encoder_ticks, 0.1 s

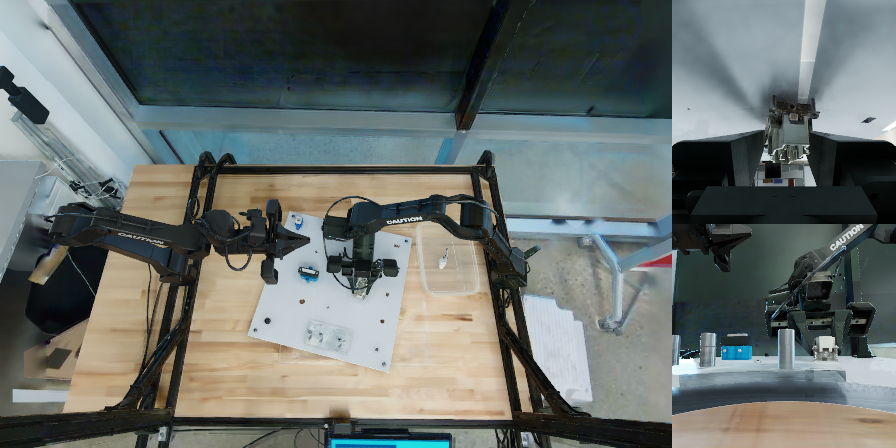R joints -10 128 93 -63 -45 -100, 410 47 48, 3 71 -70, -100 6 1, 34. Camera 464 313 1027, 1 -43 -90, -100 -2 -1
1929,3507,3110,1335,1537,911,34

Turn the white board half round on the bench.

1918,3511,3112,1233,1557,748,0
